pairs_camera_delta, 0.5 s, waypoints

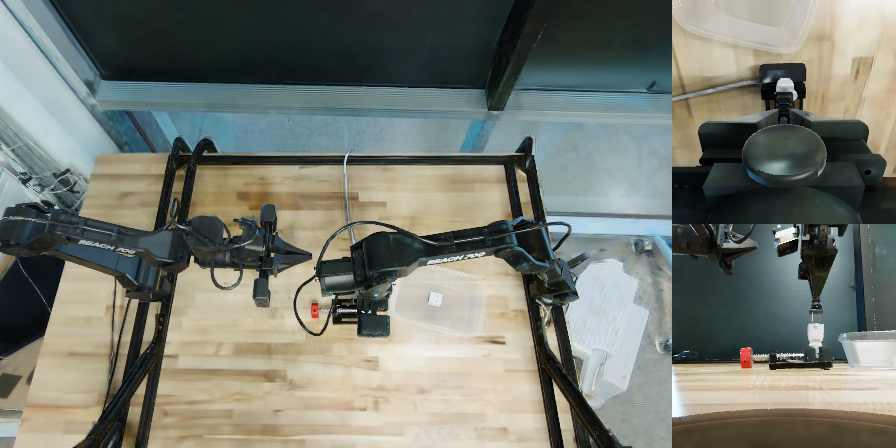R 73 153 915, -1 41 91, -4 91 -41, 10. Camera 1034, -2 -42 -91

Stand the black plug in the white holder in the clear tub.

position x=+0 y=-1 z=-2 rotation rx=+1.2 ry=-19.7 rz=-43.2 grip=-10
